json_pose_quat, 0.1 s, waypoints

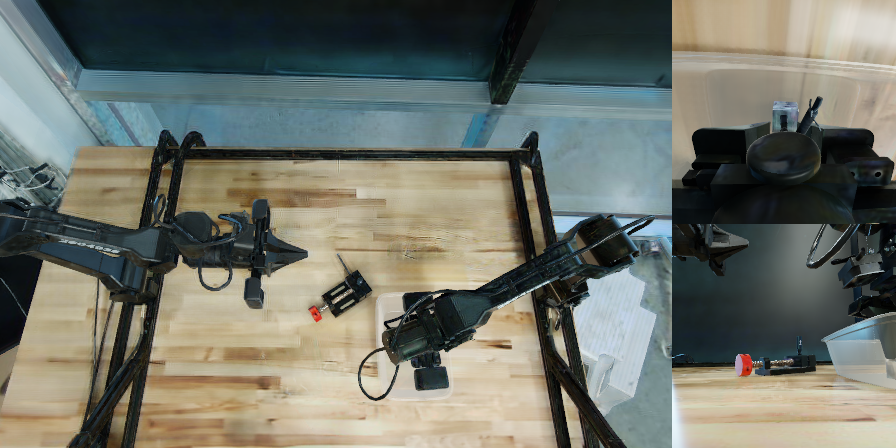R 315 122 38, 14 2 -99, -10 100 1, 28. Camera 478 300 1025, 0 -42 -91, -100 -1 0
{"arm": {"position": [0.315, 0.122, 0.038], "rotation": [0.068, -0.048, 0.996, 0.008], "gripper": 0.028}}

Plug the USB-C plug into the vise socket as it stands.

{"arm": {"position": [0.317, 0.123, 0.042], "rotation": [0.067, -0.049, 0.997, 0.010], "gripper": 0.036}}
